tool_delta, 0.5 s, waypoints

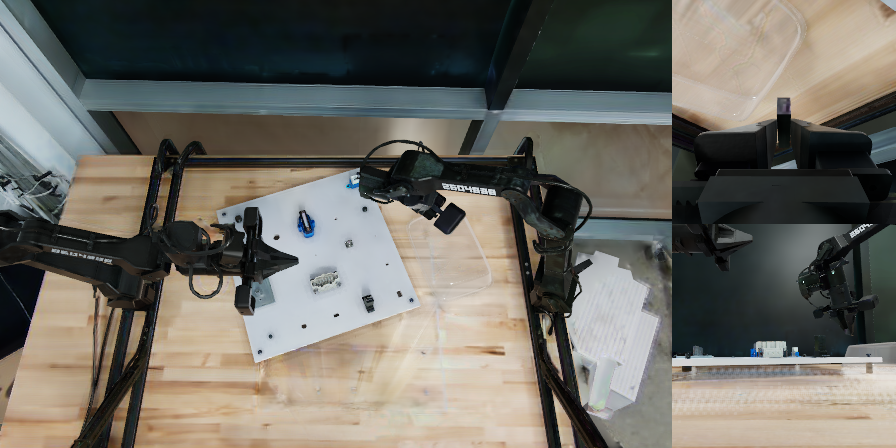R 194 941 491, 35 87 35, -73 1 68, 10. Camera 1053, -1 91 42, 100 1 0

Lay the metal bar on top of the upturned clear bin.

R520402493492500486490
